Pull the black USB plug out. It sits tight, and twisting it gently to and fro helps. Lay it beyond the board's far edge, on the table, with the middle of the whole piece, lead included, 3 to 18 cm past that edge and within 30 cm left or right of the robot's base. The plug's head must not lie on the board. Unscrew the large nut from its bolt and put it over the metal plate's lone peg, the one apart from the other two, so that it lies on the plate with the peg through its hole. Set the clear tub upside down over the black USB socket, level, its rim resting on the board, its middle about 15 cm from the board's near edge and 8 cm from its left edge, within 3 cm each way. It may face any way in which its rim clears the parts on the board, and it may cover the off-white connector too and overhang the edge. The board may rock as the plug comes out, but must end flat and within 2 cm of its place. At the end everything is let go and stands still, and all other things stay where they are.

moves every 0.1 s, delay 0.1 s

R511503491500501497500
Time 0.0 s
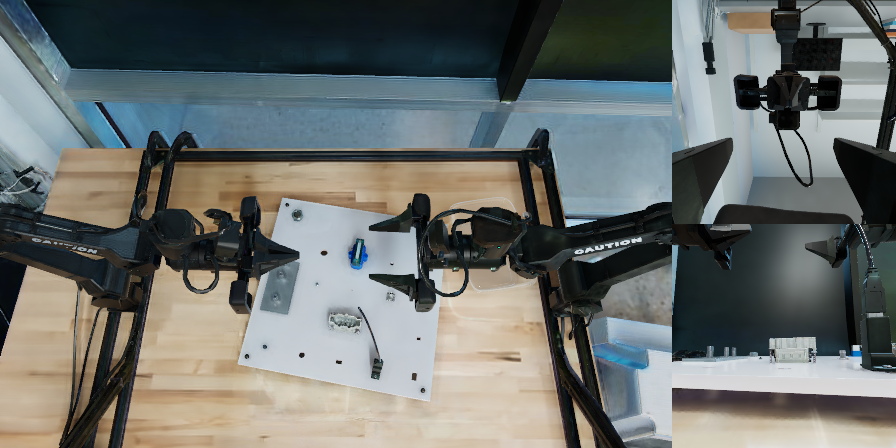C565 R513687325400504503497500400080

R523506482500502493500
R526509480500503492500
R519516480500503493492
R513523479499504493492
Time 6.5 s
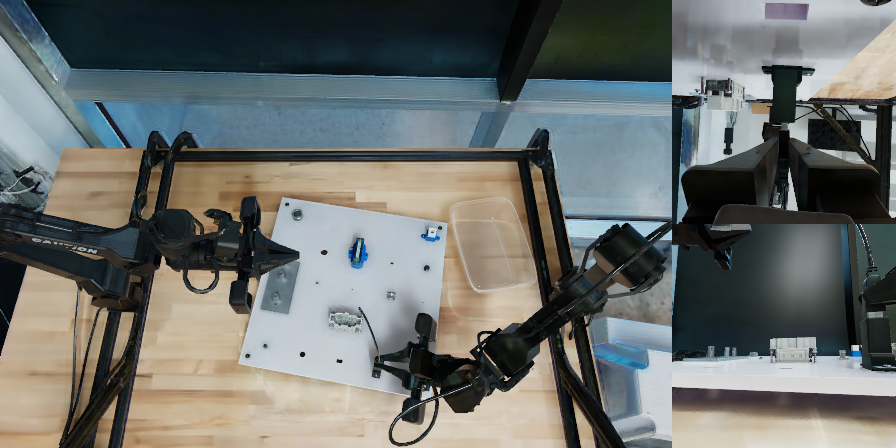C565 R518735290410538522478504403007

R499493498500495501493
R499491498499510501493
R499489498499507502493
R498488497499497502493
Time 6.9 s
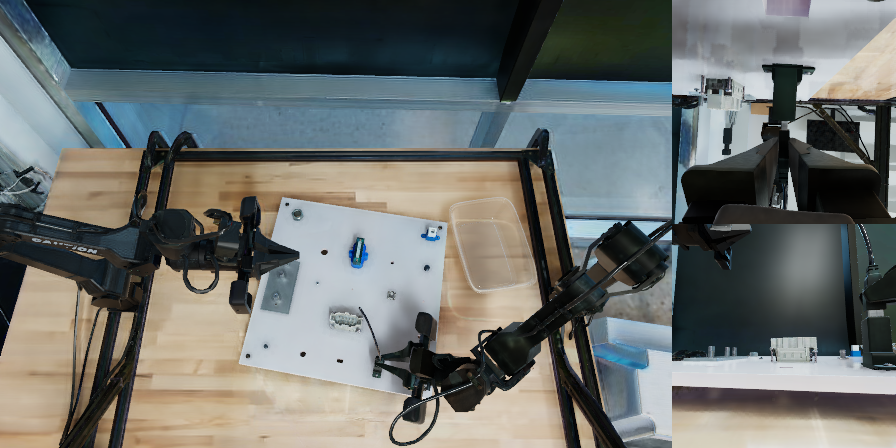C565 R518735290410538522478504403007

R498491497499495502493
R498492498
R499494498
R499495498
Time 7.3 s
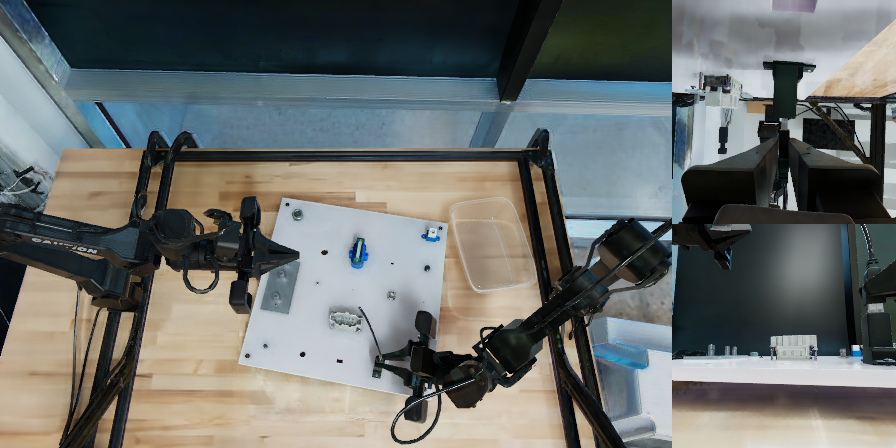C565 R518734290409538519481504402007

R498494498
R498494498
R499495498
R499497499
R499499499
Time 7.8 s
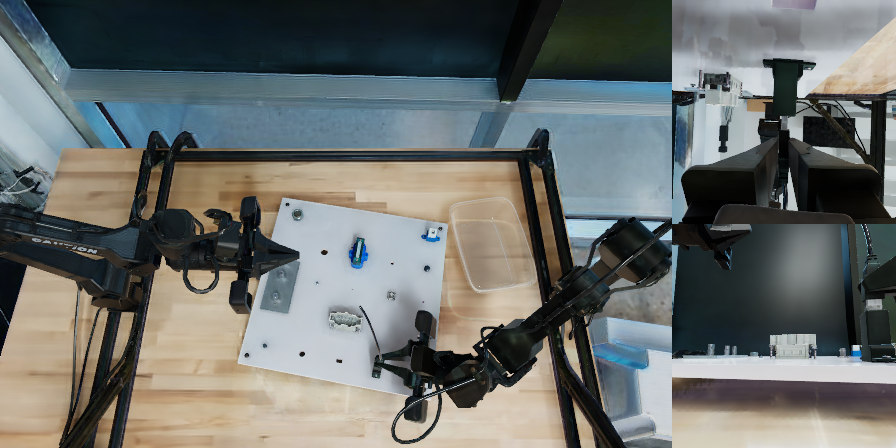C565 R518732290409537519481503402007

hold
R502506501
R501504500
R501502500
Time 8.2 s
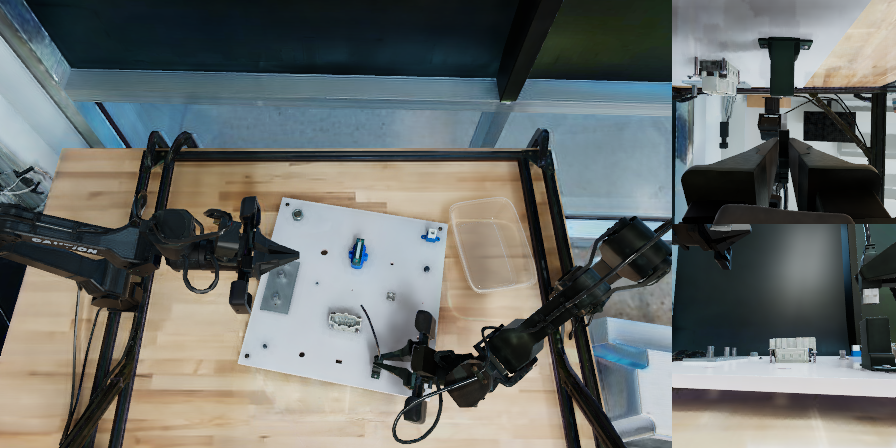C565 R517731290408535519481502402007

hold
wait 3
R500495515500500499508
R500492529500500497500
R500492532499500497500
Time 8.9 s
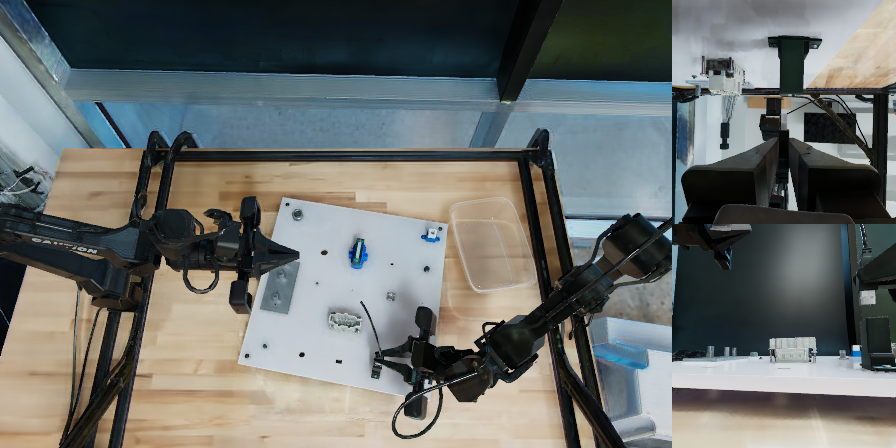C565 R517730293409537519481502402007

R500498531499500497500
R500504534499500497500
R500505535500500497500
R499504535500500497500
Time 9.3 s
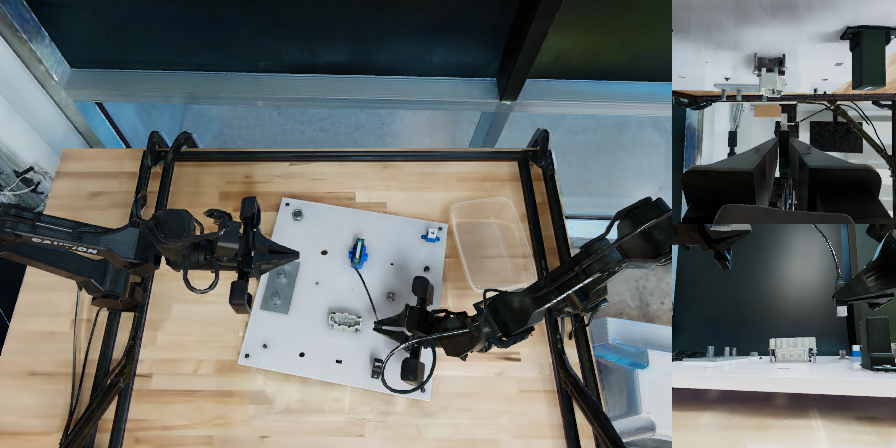C565 R517730307411541519480502402008

R498504535499500497500
R497504534499500497500
R496504534499498496500
R494503535500495496500
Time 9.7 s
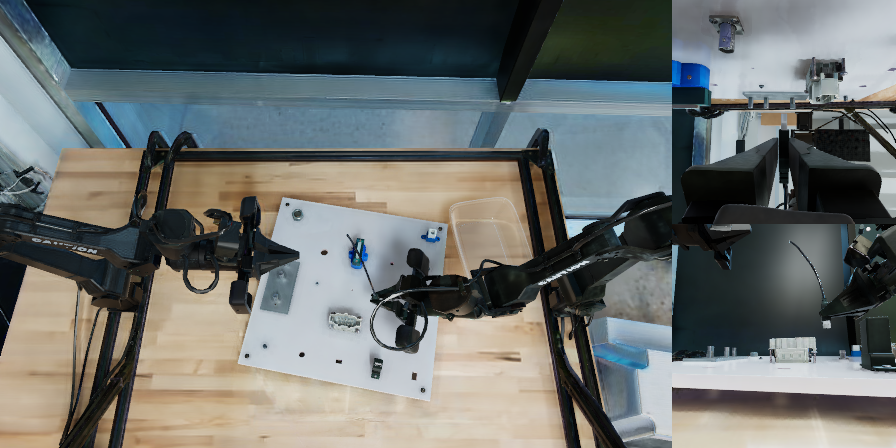C565 R516731321413545518480501402008

R494502533500494496500
R493501532500493496500
R491501533500493496500
R491501532499493496500
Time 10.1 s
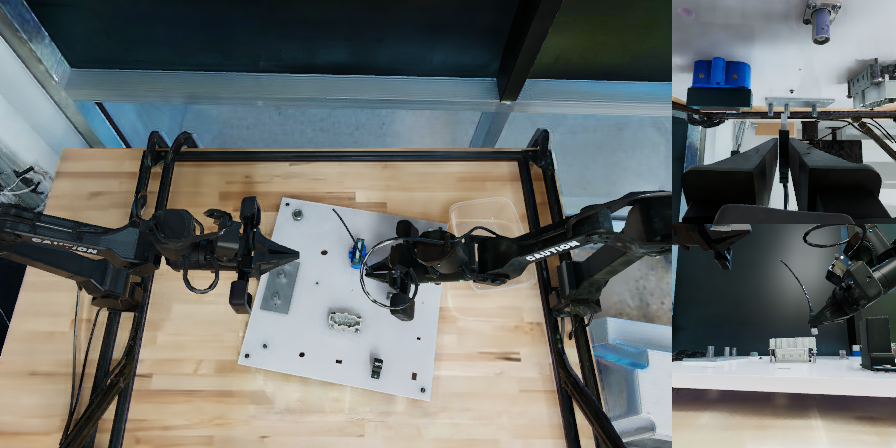C565 R514732334414551511488501401008

R490500531499492496500
R489500533500492495500
R490501532500492495500
R489502533500493496500
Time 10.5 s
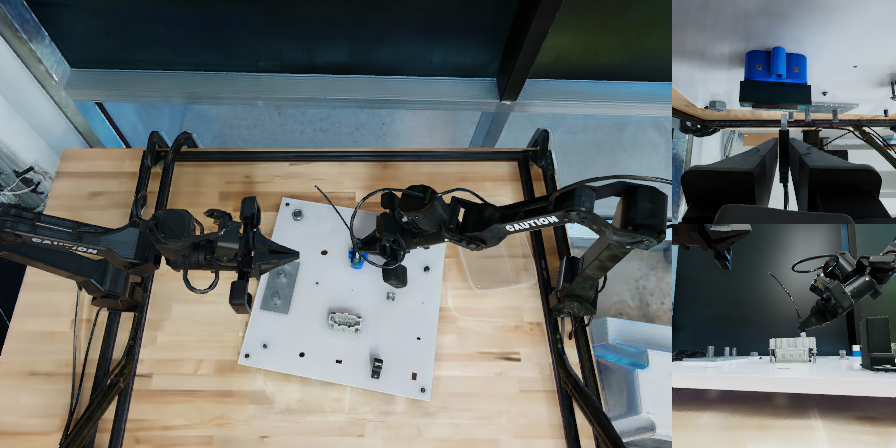C565 R510733348417556501498500400008

R489503533499492496500
R489503532500492496500
R489505532500495496500
R488506533500497496500
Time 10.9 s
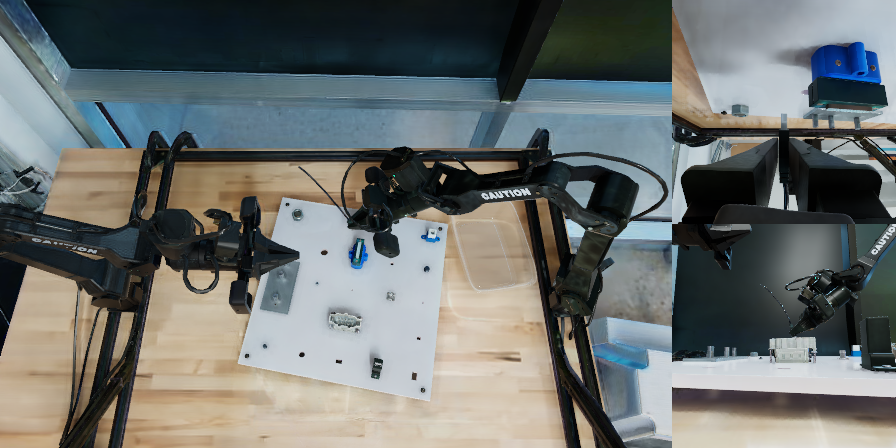C565 R505734361421561493509499400008

R489506532500498496500
R489507531500499495500
R488509532501499495500
R488509532501498496500
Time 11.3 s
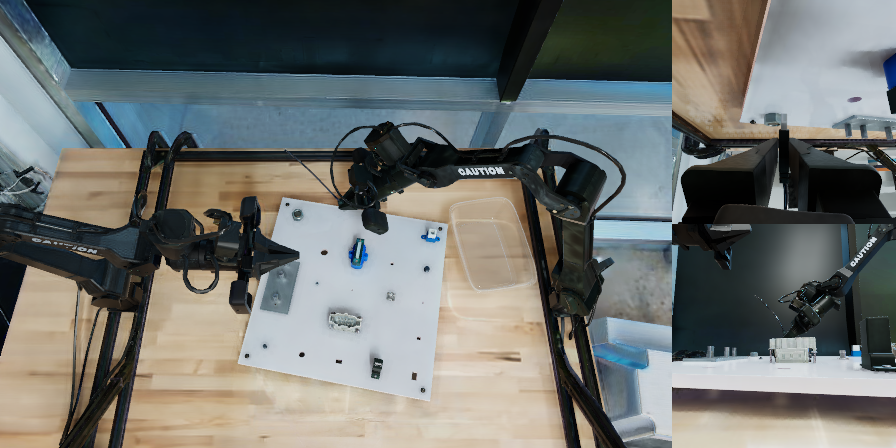C565 R501737374425565491511498401008

R488508532501498496500
R487508533500499496500
R488508531500499496500
R482512525500499496500
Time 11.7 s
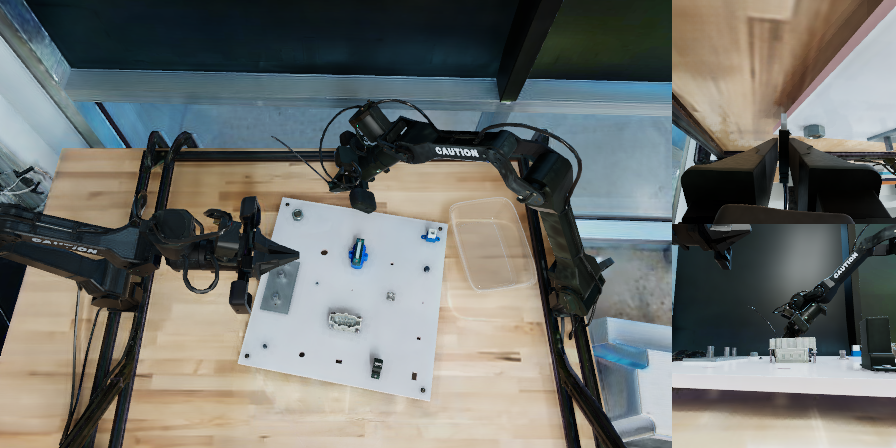C565 R496741387429570489513498401008

R476516520501499497500
R482512512
R481514503
R477515498
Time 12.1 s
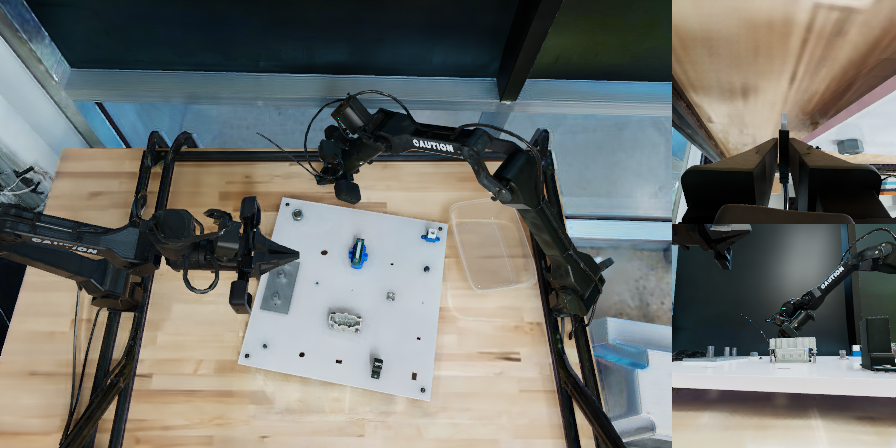C565 R488747394432572489514498401008

R475516495
R486508498
R491507500
R490508499
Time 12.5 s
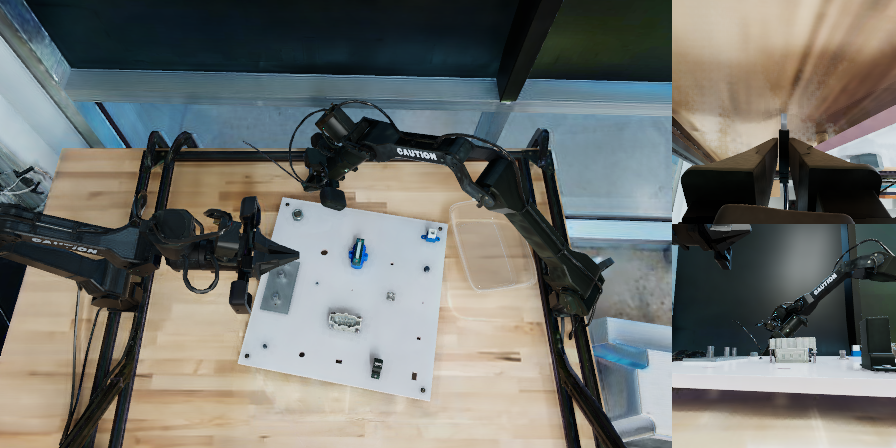C565 R481752393432572489515499401008

R492507499
R494509498
R494510498
R494511498
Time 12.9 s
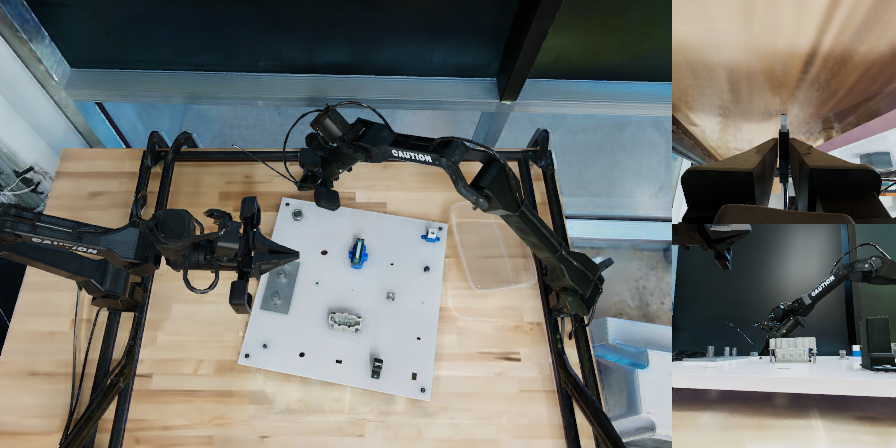C565 R477752393430571489515500401008

R496511498
R497510498
R497510498
R497510498
